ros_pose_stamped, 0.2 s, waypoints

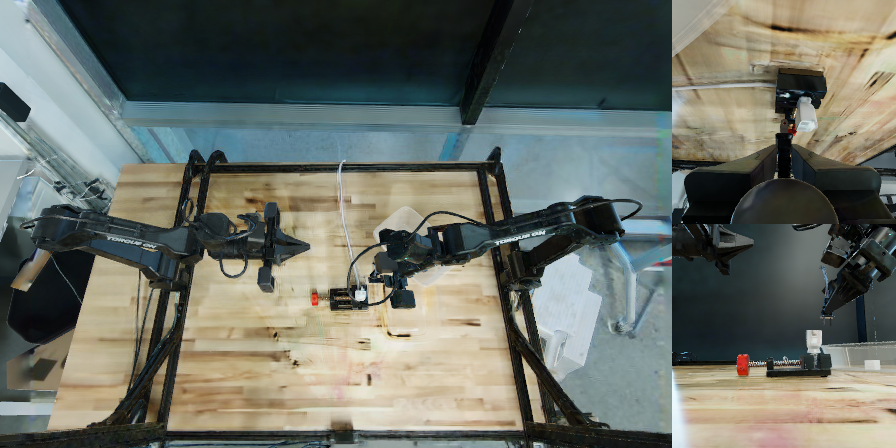R 382 27 121, 64 7 -77, -12 99 -1, 12. Camera 468 305 1019, 1 -43 -90, -100 -1 -1
pose: {position: {x: 0.3820, y: 0.0266, z: 0.1213}, orientation: {x: -0.059, y: 0.938, z: 0.017, w: 0.340}}
gripper: {position: 0.0125}

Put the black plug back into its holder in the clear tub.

pose: {position: {x: 0.3600, y: 0.0075, z: 0.1207}, orientation: {x: -0.090, y: 0.935, z: 0.029, w: 0.340}}
gripper: {position: 0.0000}
